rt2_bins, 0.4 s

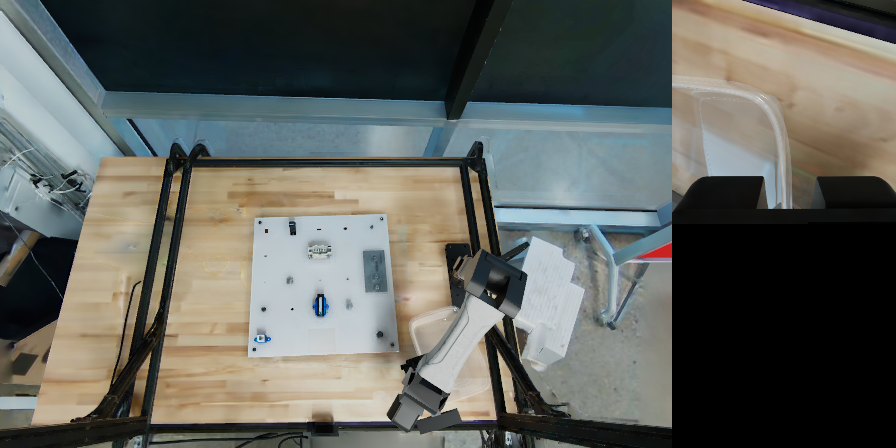R 140 214 40, -30 -10 -95, 91 27 -32, 5. Camera 367 296 1072, -2 -40 -92, -100 1 1

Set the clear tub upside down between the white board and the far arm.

0 142 134 156 128 128 128 255
